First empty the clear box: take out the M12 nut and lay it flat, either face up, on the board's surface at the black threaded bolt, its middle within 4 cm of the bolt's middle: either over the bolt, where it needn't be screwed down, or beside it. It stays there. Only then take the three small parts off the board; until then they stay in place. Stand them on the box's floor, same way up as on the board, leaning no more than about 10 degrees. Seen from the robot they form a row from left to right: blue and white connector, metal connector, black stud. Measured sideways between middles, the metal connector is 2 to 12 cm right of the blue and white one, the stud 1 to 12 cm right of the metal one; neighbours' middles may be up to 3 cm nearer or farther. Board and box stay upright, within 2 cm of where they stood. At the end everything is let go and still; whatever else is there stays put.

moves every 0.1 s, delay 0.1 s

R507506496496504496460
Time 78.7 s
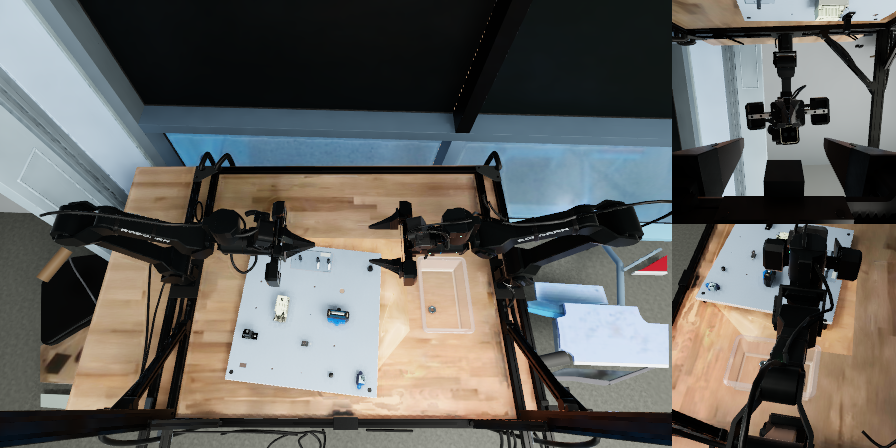C564 R517696334401514503496497400074

R514512492491507491460
R519517491488510488460
R520517490487511488468
R521517489487511488480
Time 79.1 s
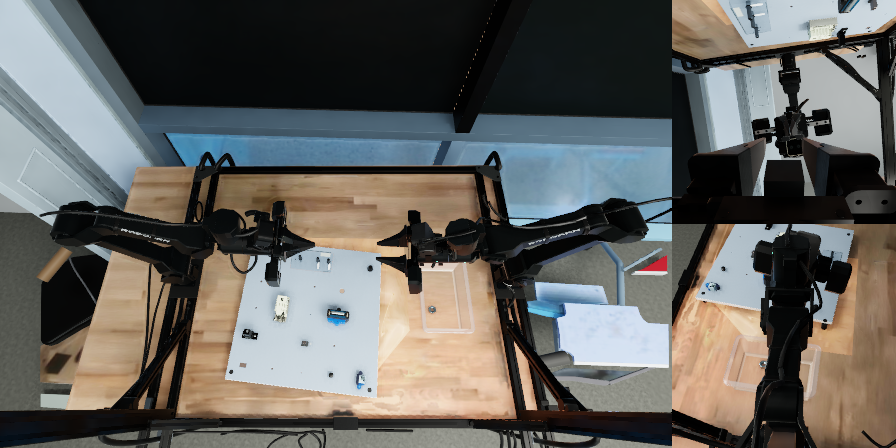C564 R525703329405530513482483403020

R521517489487511488492
R522517489487511487500
R522517488487511487500
R521517489488511487500
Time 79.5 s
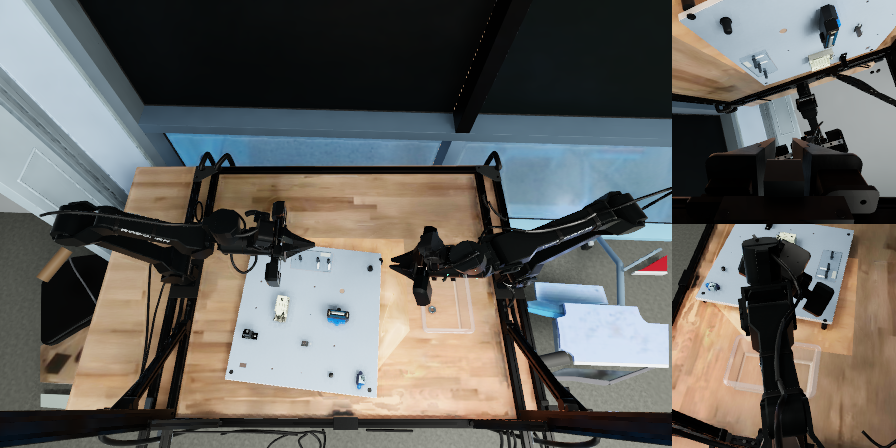C564 R533709324415548520463471412016

R521517489488511488500
R521518488487511488500
R522517488487511487500
R522517488488511487500
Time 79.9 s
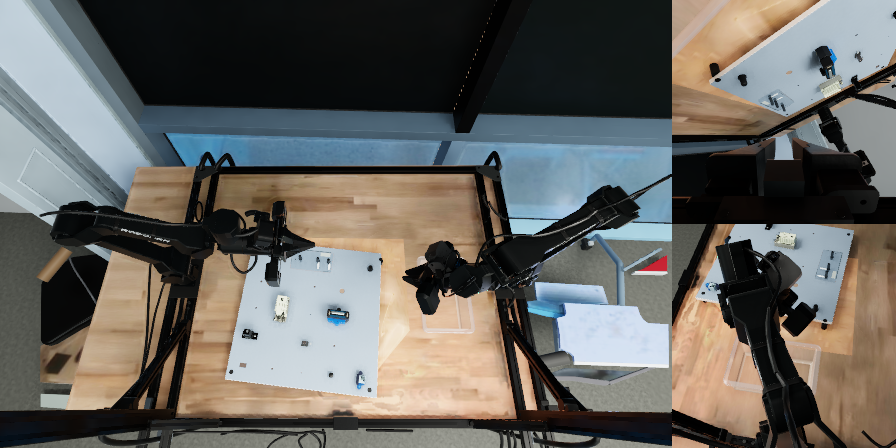C564 R542716319428565522444464425016

R522518489488511487500
R521518488487511487500
R521517488487511487500
R522517487487511488500
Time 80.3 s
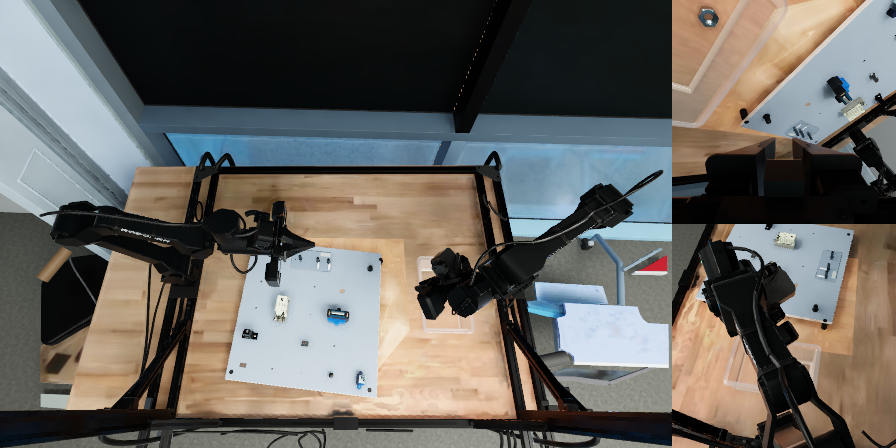C564 R551723314444580519427463442016

R522517487488511488500
R522517487488511487500
R522517487488511487500
R519515489488510487500
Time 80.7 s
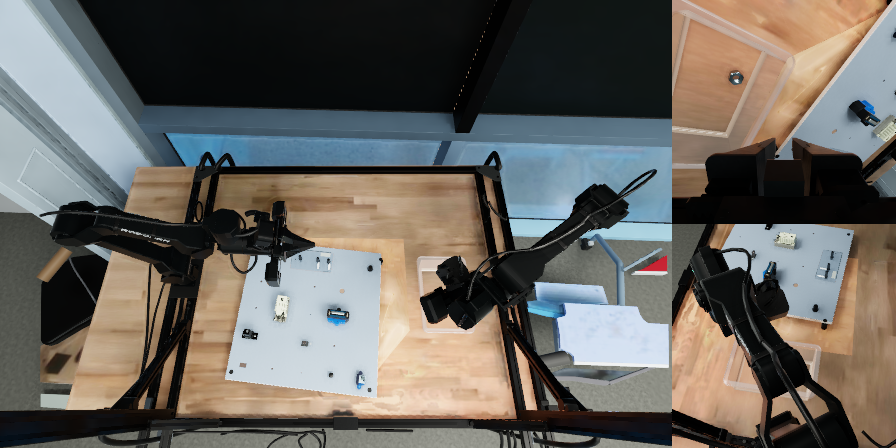C564 R558729309458590514415467459016

R516513490487510488500
R514513492488510488500
R513514492488510488500
R513519492488511487500
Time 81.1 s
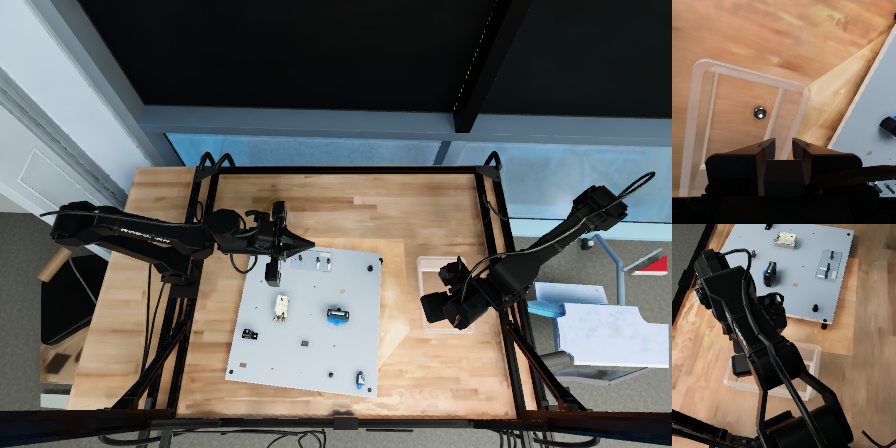C564 R564734305474597502406476477016

R513524490488511487500
R507524492488510488500
R503522496488511488500
R500522497489510489500
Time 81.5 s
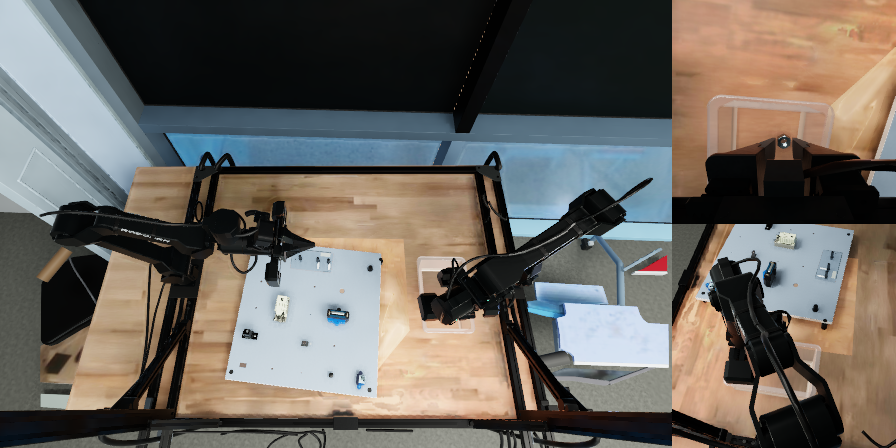C564 R567743302490599488401489495016

R500523497490509489500
R500514498494505494500
R500512498
R500514498
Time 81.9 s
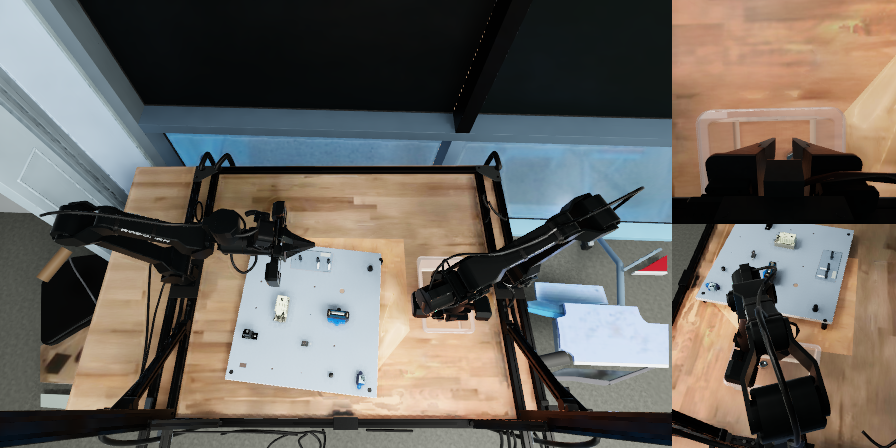C564 R568750301497598479400498504016

R500516499
R500513499
R500510499
R500505500
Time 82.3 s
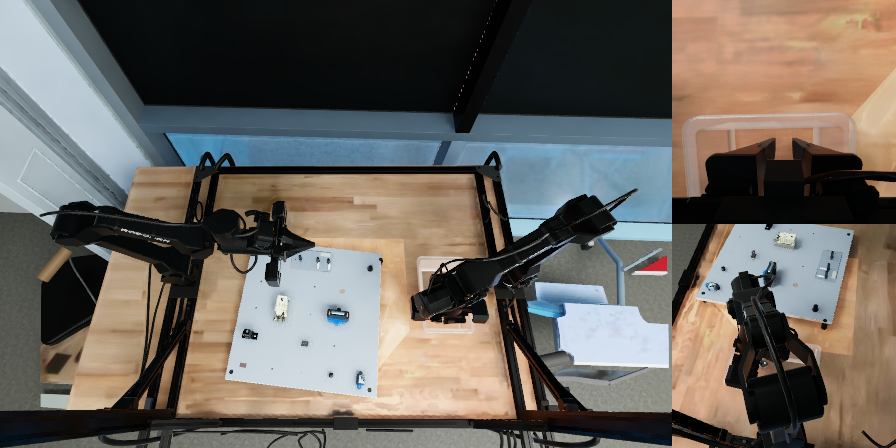C564 R567754300497598479400498504016

R500504500
R500505500
R500507500
R500507499
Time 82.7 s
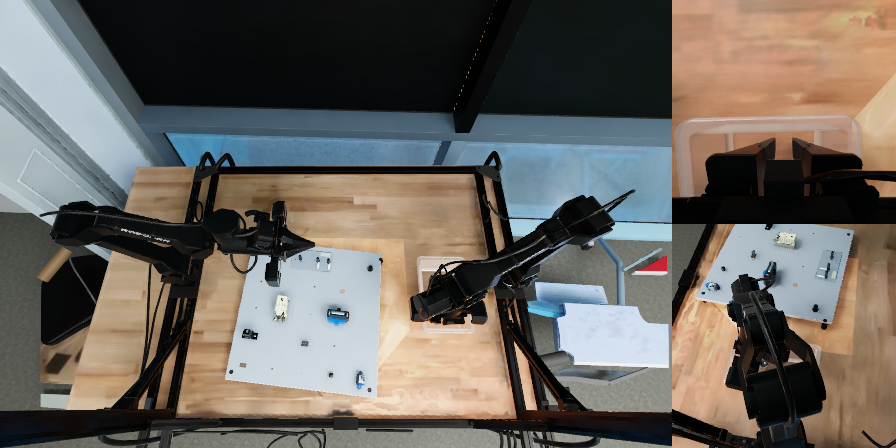C564 R567756300497598479400498504016

R500507499
R501504500
hold
hold
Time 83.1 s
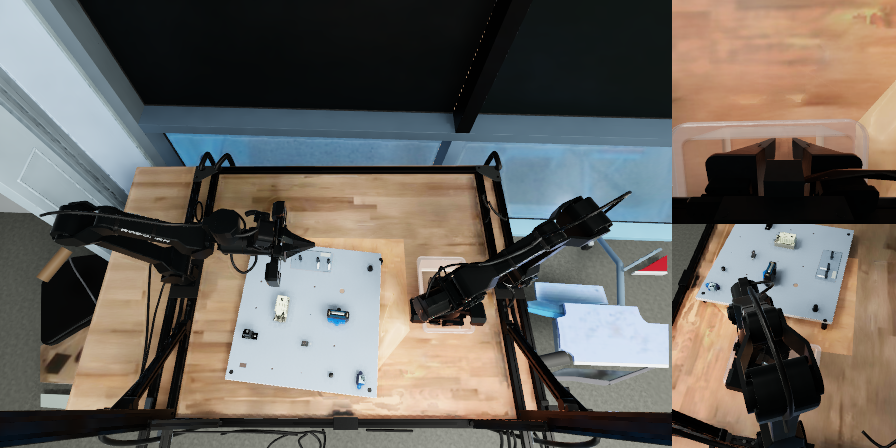C564 R567758300497598479400498504016

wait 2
R496502506506499503500
R492503512511499506500
R493502518513504505500
R495501521513510504500
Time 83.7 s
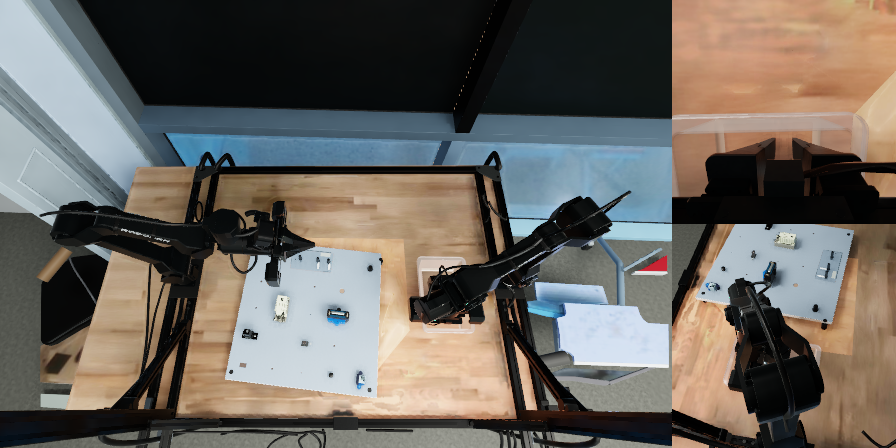C564 R565759304492599491400492504016

R501500517507516500500
R506500513502519497500
R510501511497520494500
R512501510495519493500
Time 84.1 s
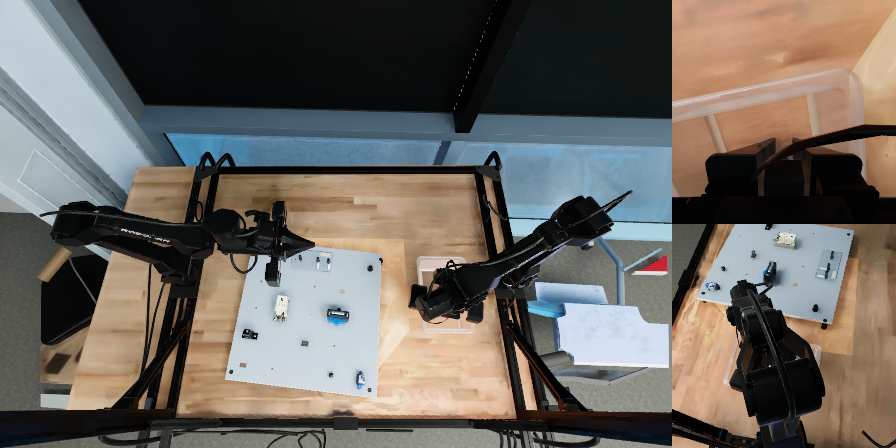C564 R568759311494600499404495528016

R514501513497509492500
R516500513498498491500
R514500513500487492500
R511500512502482494500
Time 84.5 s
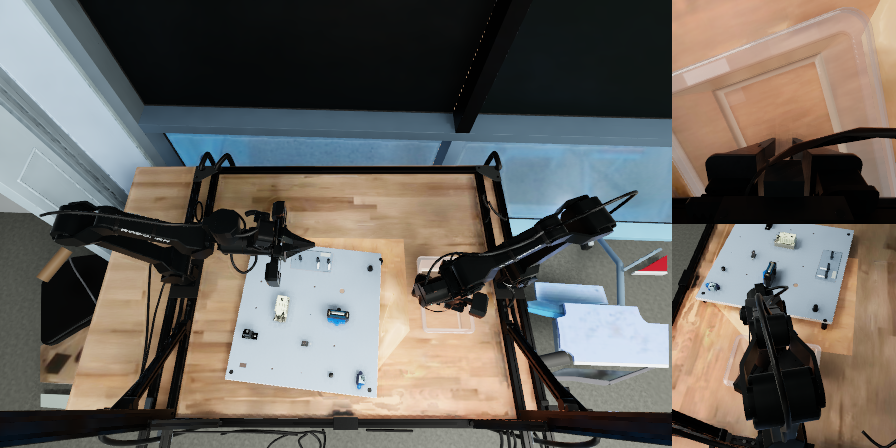C564 R574759316507600495404508526016

R507500514502481496500
R506500518502482496500
R503500521500484498500
R501500522498485500500
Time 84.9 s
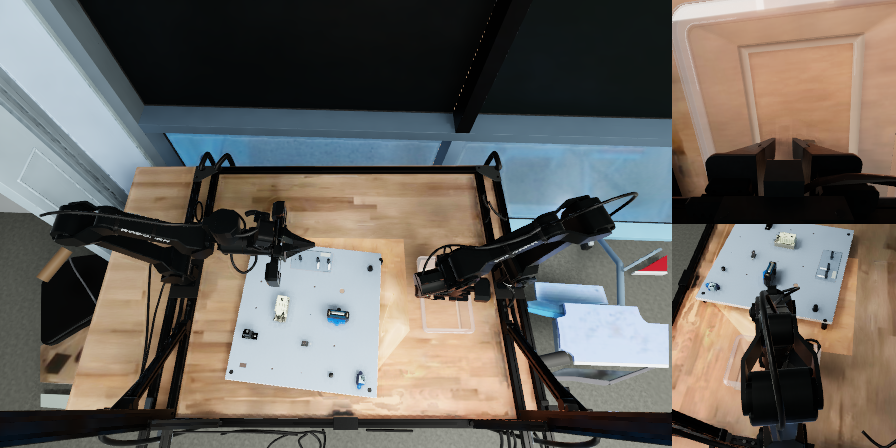C564 R576759323511599498401511502016

R498501520498483502500
R495501517500480503500
R493500512501480505500
R491500510502481506500
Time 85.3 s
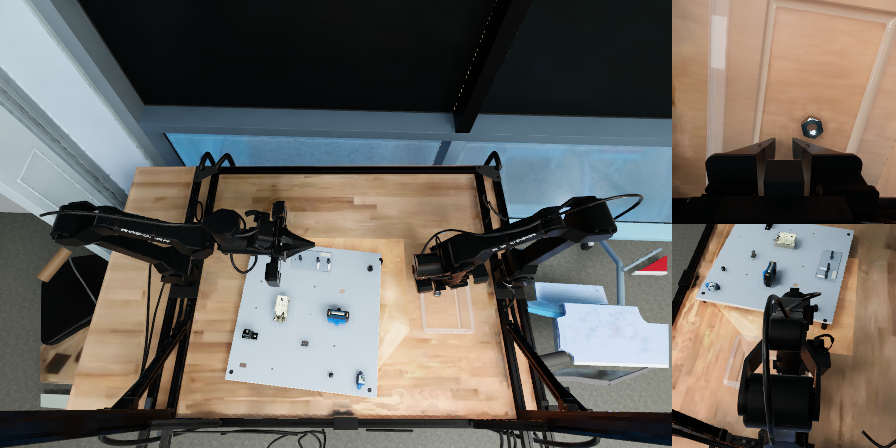C564 R575759329508600499403507479016

R491495507503481507500
R492490505505482507500
R495487502507483507500
R497487502509485508500
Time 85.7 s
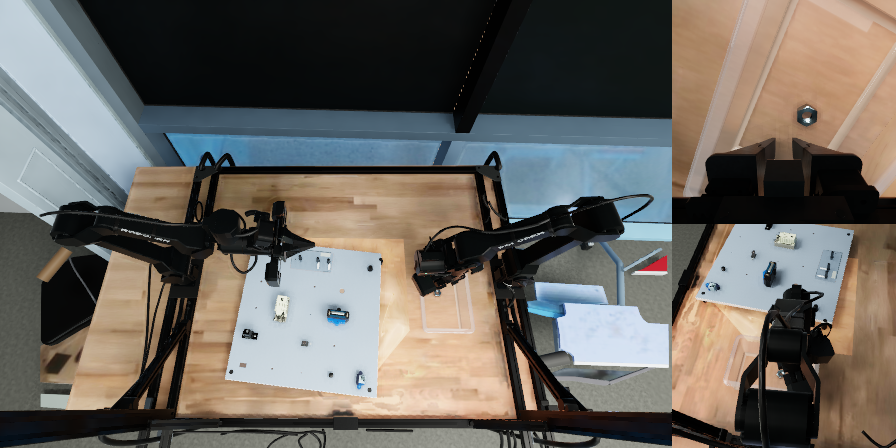C564 R572756331497600506411500455016

R499492501506491505500
R500497501503497501500
hold
hold
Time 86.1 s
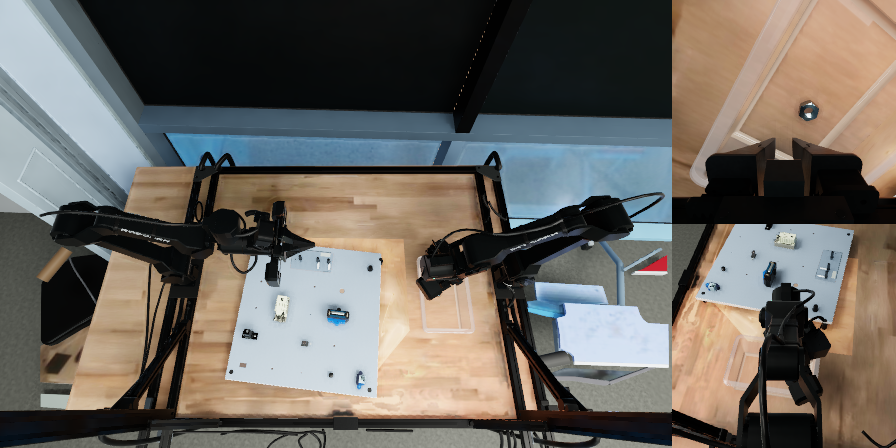C564 R572754331493599511414500448016

hold
hold
R499500496500494500540
R499499492500487501540
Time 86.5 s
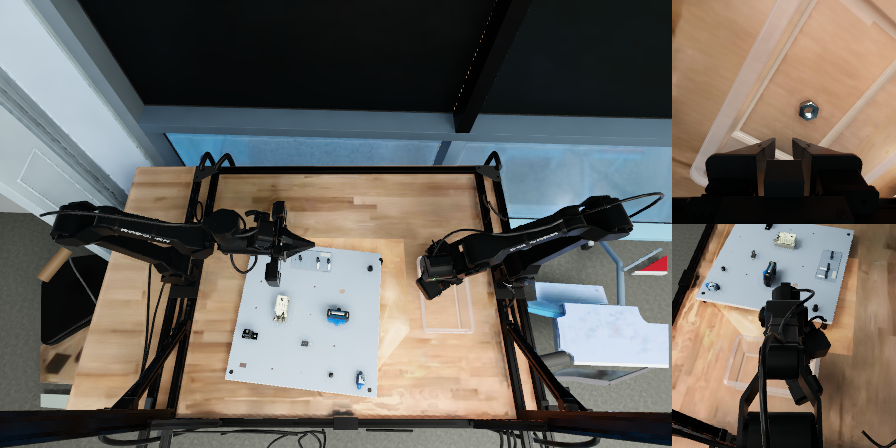C564 R571754330492599511417500444038

R498499489501482501527
R498499488501480501507
R499499488501480500500
R499498489501480500500
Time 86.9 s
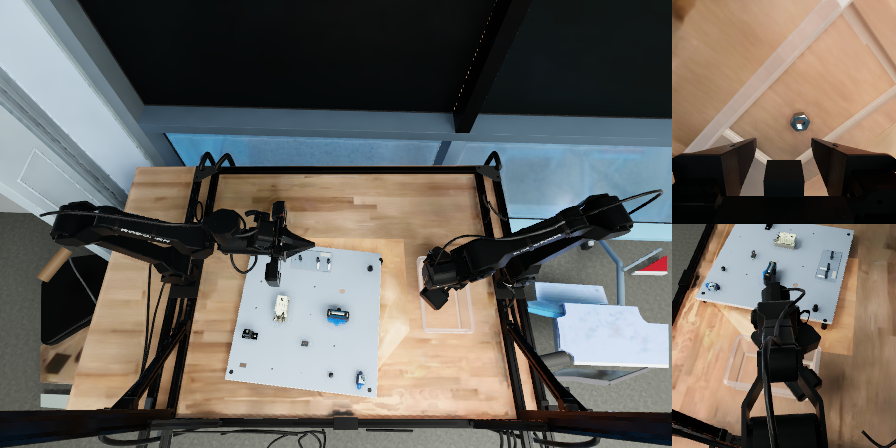C564 R571753326489599510433500426055

R498499489500481501500
R498500490500480501500
R498505493501486500500
R499509495501492500500
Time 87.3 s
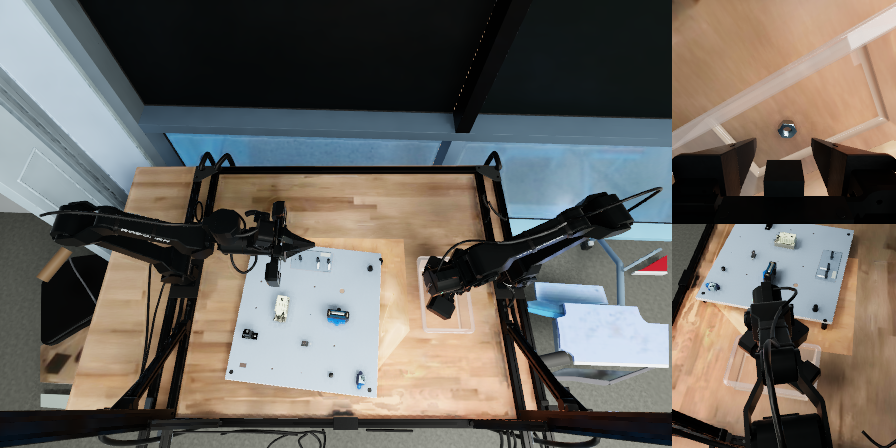C564 R570754322486599507454500411055

R499509496500496500500
R499506497
R499505499
R499506500
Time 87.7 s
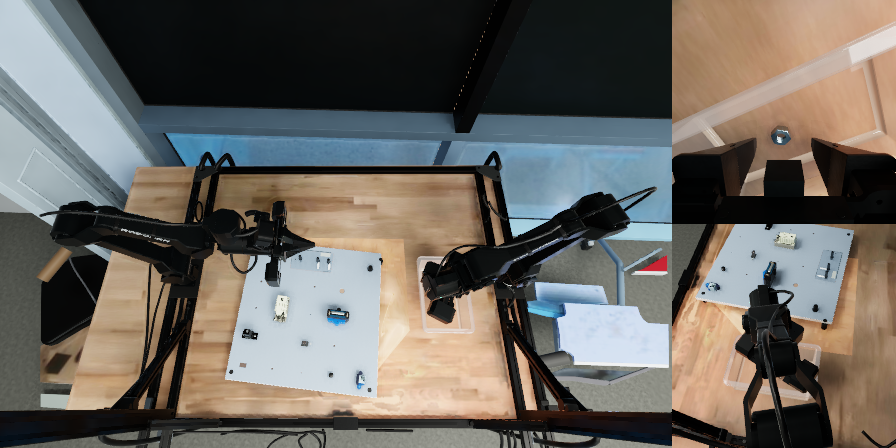C564 R569757321486599507456500410055

R500507500
R499507500
R500506500
R500503500
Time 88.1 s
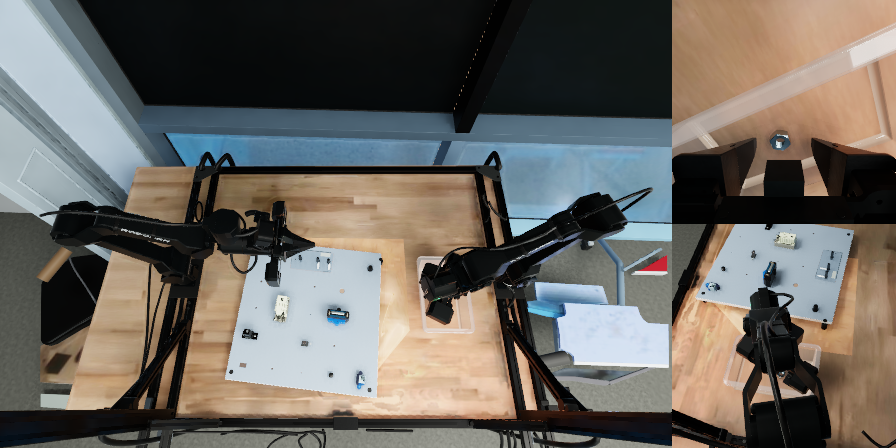C564 R569759321486599507456500410055

hold
hold
hold
R500500500500499500460
R500500500500499500460
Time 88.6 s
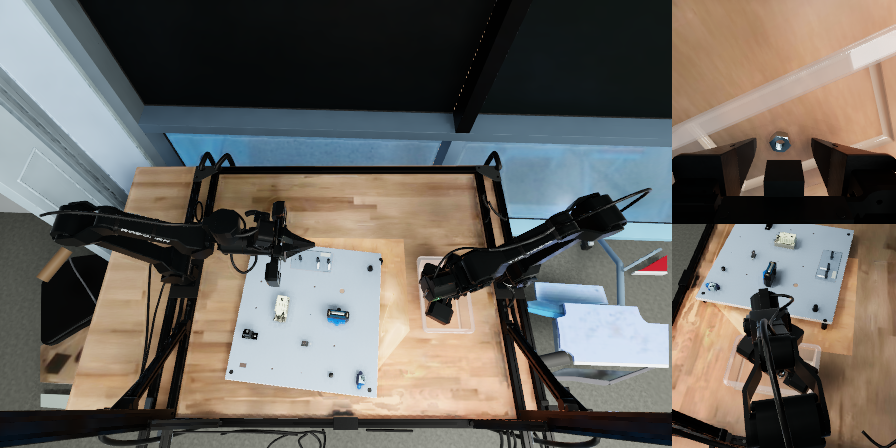C564 R569759321486599507457500410032

R500500500500500500460
R500500500500500500477
R500500500500500500480
R500500500500500500480
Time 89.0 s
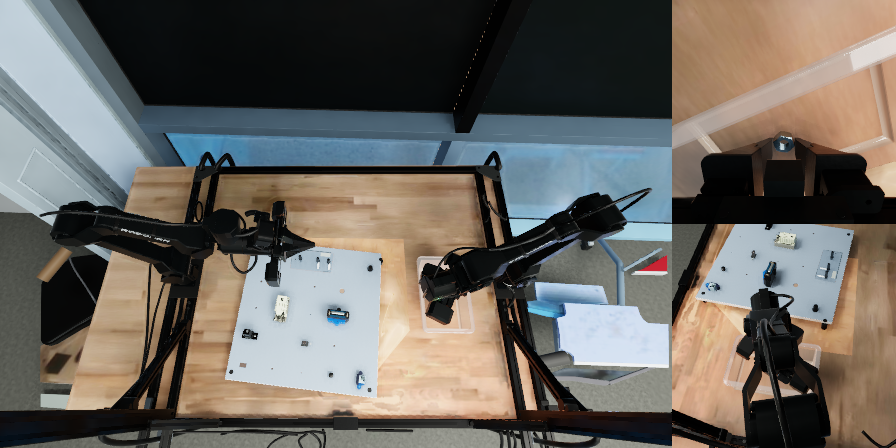C564 R569758321486599506457500410021

R500500500500500500480
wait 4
R501485500
R500470500
R499461499
R499459498
R490467492500498501490
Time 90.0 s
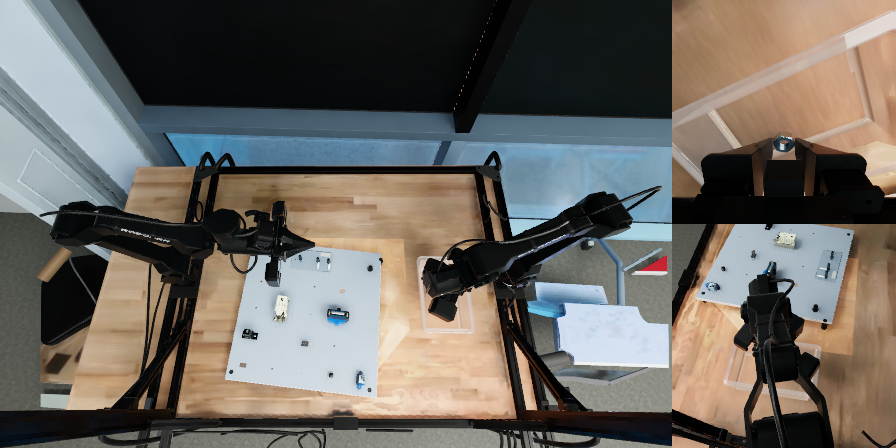C564 R568745321486599507457500410021

R483476486500496501490
R477488480500493502490
R475496479500492502490
R474501478500492501490
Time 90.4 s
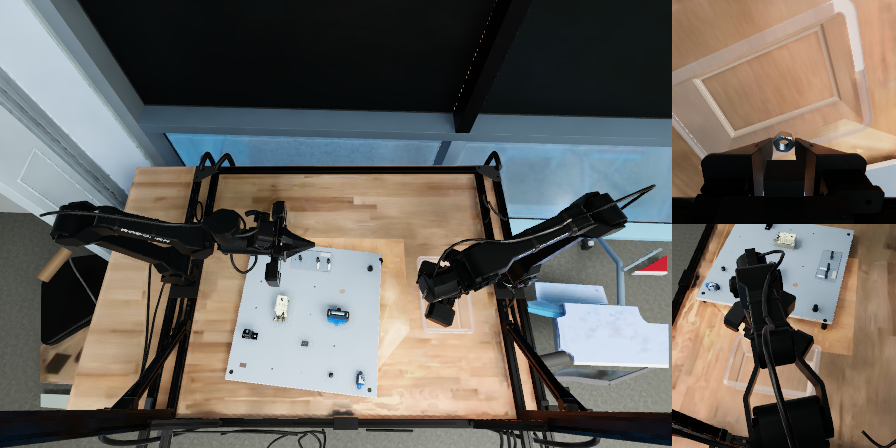C564 R560739314484599505464499407021

R473501478500493501490
R473501477500493502490
R474501477500493502490
R474501477501492501490
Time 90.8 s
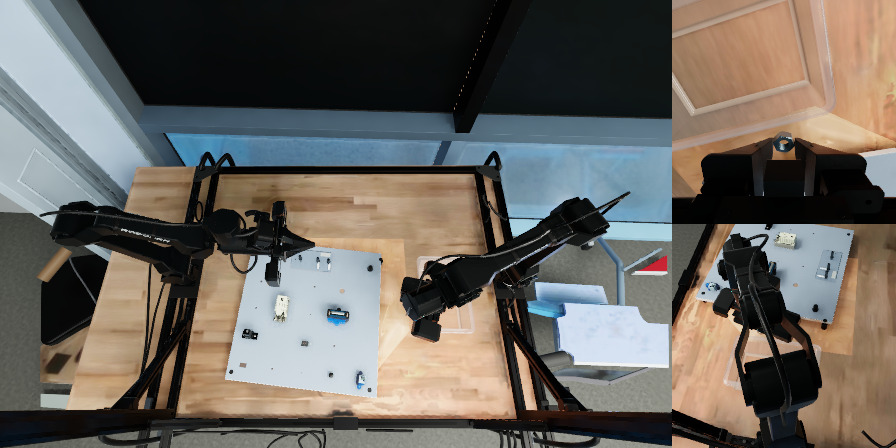C564 R547740305482598503475499403021

R473501478501493501490
R473501478500493502490
R474501478500493502490
R474500477500492501490
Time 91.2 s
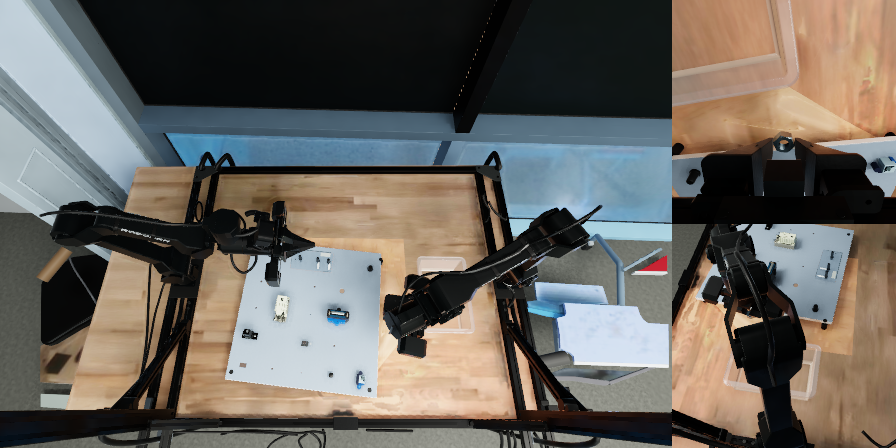C564 R538741297480598502484499401021

R474500477500492501490
R473501477500493502490
R473501477500493502490
R474500477501493501490
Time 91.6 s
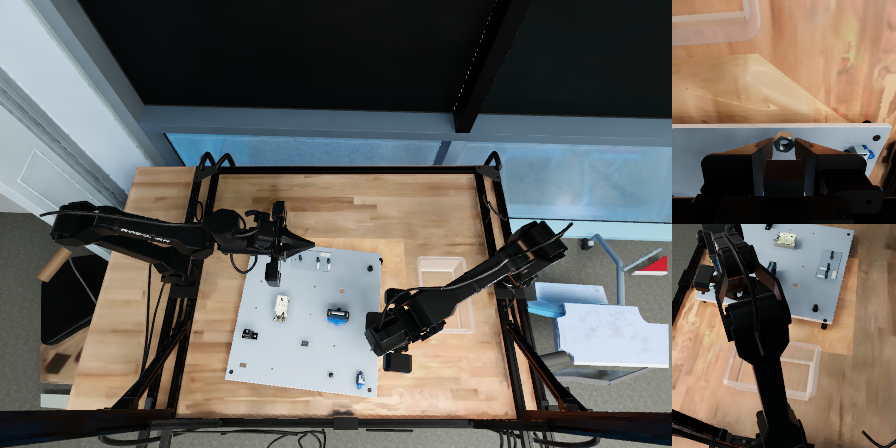C564 R527742288478597500494499400021

R474500477501492501490
R474501478500492501490
R474501478500492502490
R474500478500493502490
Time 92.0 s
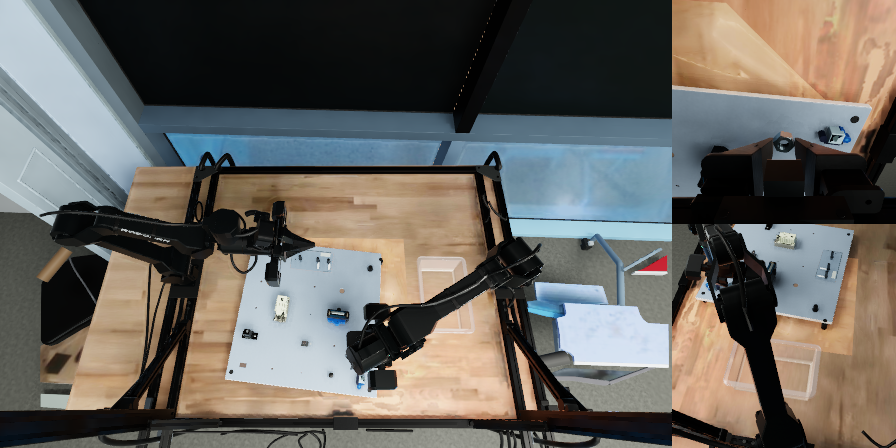C564 R516742280476597498505499400021

R474500477501493502490
R475501479501492502490
R479502482500491502490
R485502487500493501490
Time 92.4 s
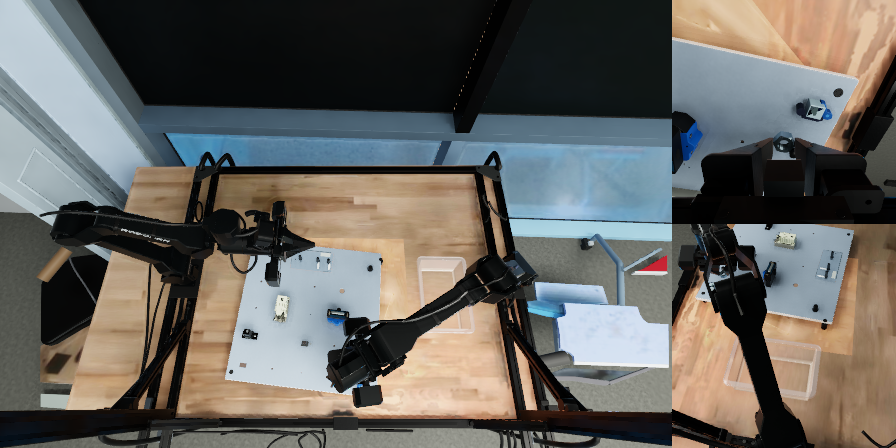C564 R506743272474597496516500401021

R490507490500497500490
R492509493
R494510495
R495508496
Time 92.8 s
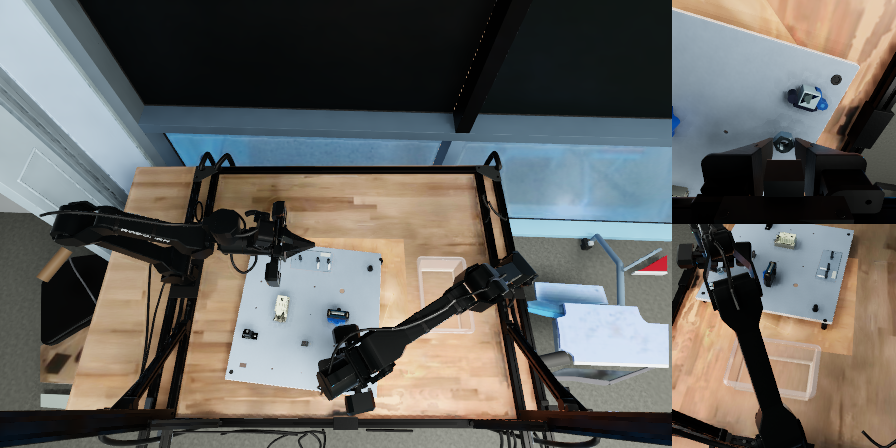C564 R502747269475597495519500402021

R496505496
R497506498
R498505498
R498505500
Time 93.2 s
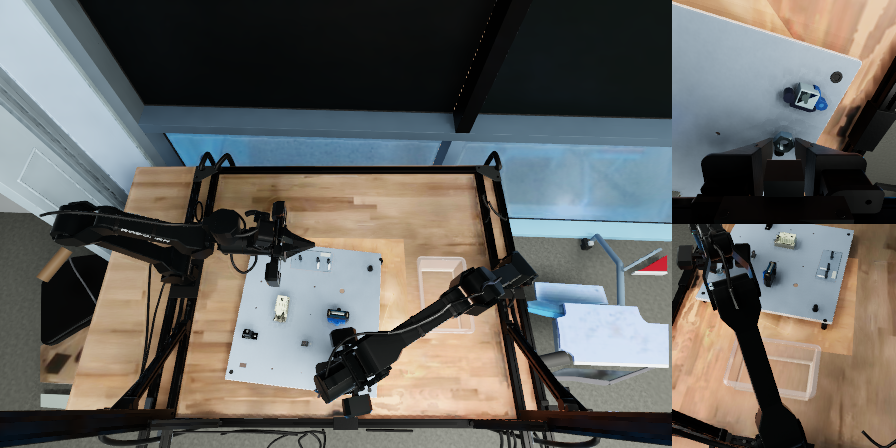C564 R501749268474597495519500402021

R500506499
R500505499
R500503499
hold
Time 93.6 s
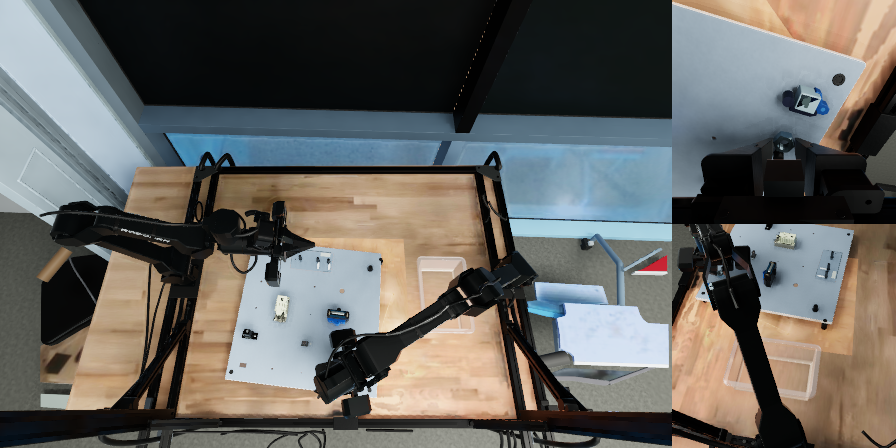C564 R501751268475597495519500402021

hold
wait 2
R500500500500500500538
R500500500500500500538
R500500500500500500531
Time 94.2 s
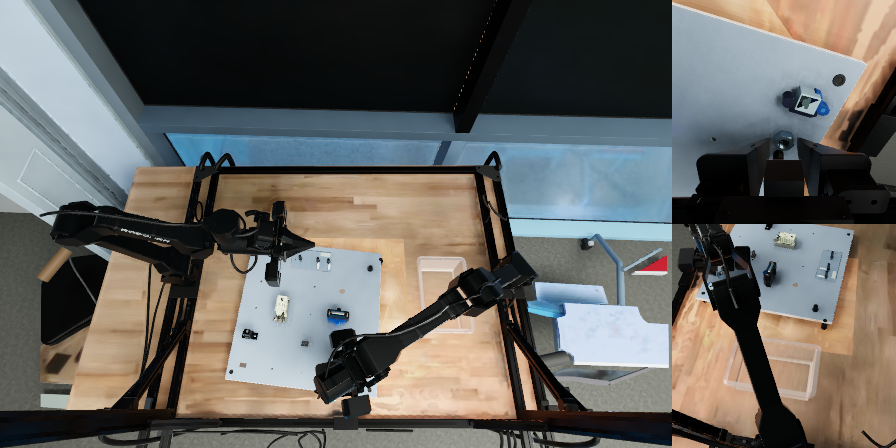C564 R501751268475597495518500402051

R500500500500500500511
hold
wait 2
R503489500
R506476500
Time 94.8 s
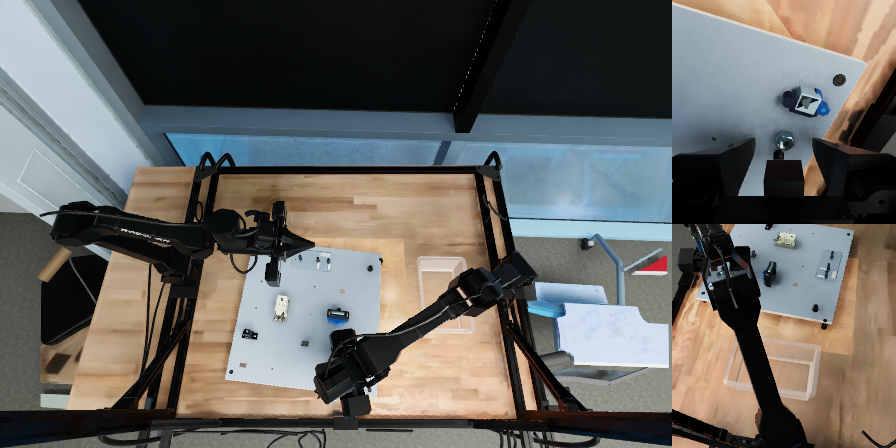C564 R502748268475597496518500402057

R510480498500506498500
R513491497500513495500
R515499497500515494500
R514500498499513495500
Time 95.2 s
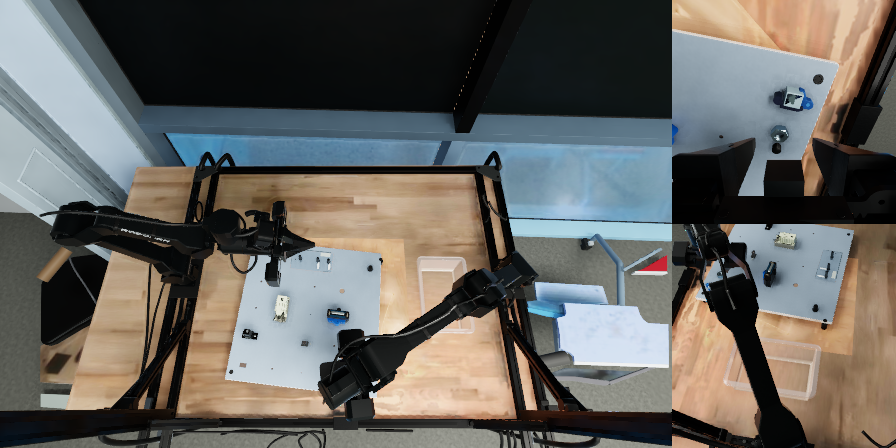C564 R507744267480598499502500400057

R512502498500510497500
R508502499500507498500
R507500498500505498500
R506501499500505498500
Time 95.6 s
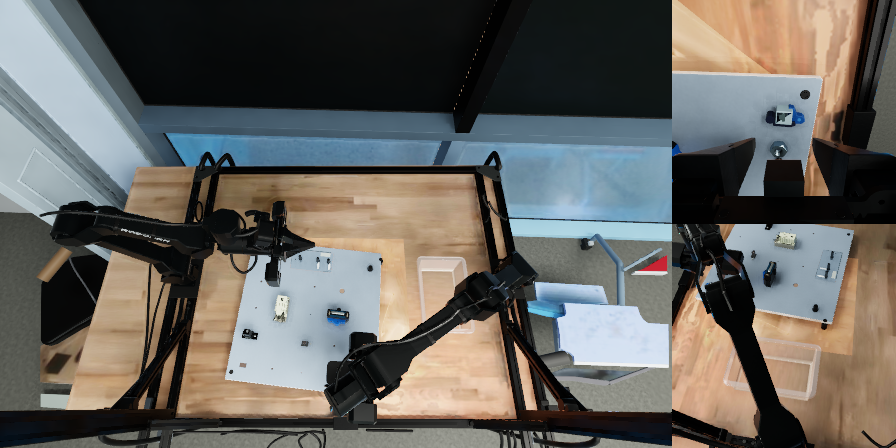C564 R510745266482598501494500400057

R506501499500505498500
R507501499500505498500
R507500498500504498500
R506500499499505498500
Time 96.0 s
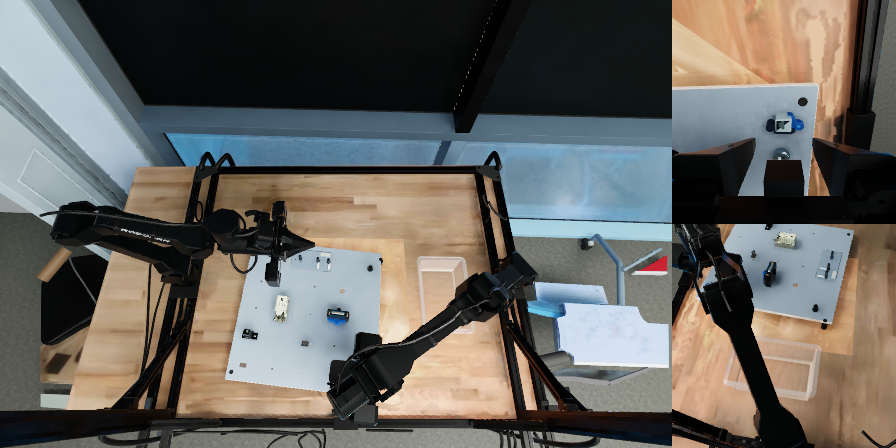C564 R513745266485599503486500401057

R503501499499503499500
hold
hold
hold
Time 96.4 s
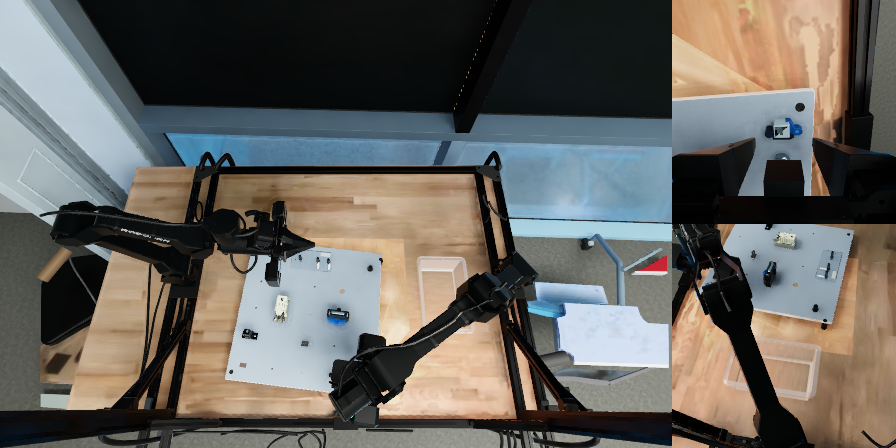C564 R513745265486599502484500401057

hold
R500504500
R500508500
R501510499
R500508499
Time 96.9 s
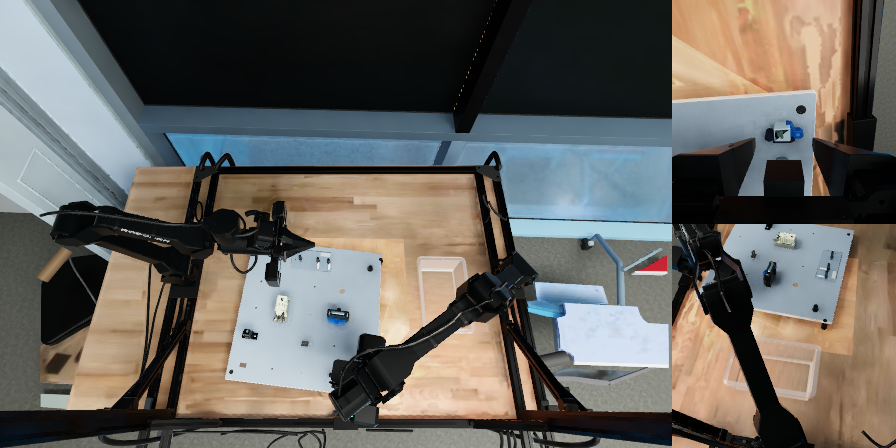C564 R513748266486599502484500401057

R500505500
R500504500
R500506499
R500506500
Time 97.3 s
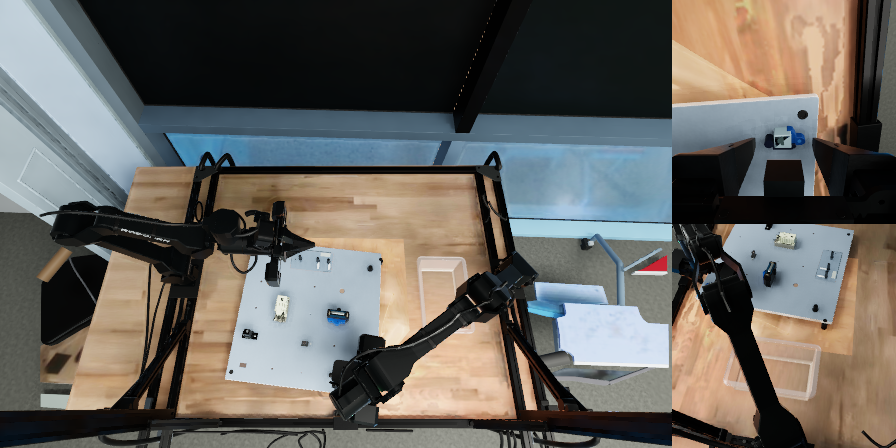C564 R513750266486599502484500401057

R501505500
R501503499
hold
hold
